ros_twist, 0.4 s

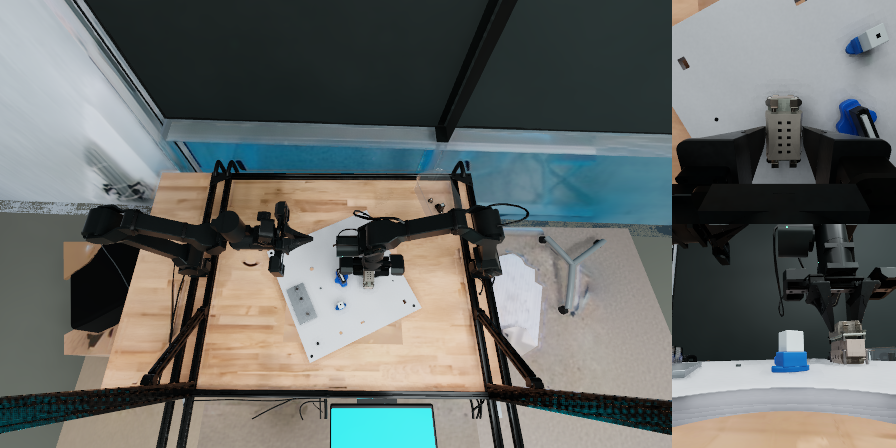R 369 41 90, 0 17 -98, 100 -1 0, 33. Camera 466 308 1040, 1 -42 -91, -100 -2 0

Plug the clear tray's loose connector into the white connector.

twist: {linear: {x: 0.000, y: 0.000, z: -0.018}, angular: {x: 0.00, y: 0.00, z: 0.00}}
gripper: {position: 0.000}
